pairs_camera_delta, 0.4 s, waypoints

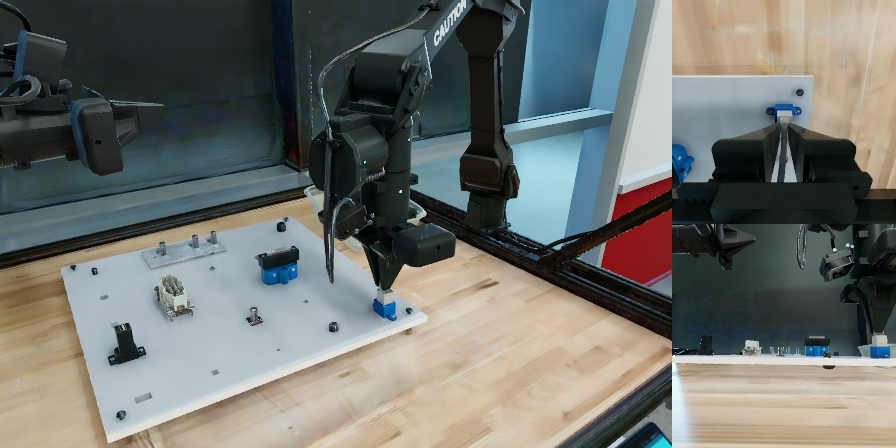R 60 68 656, 1 93 37, 52 31 -79, 8. Camera 402, 0 -92 -40

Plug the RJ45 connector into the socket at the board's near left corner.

position x=+0 y=+3 z=+1 rotation rx=-0.5 ry=+0.1 rz=+0.1 grip=-8
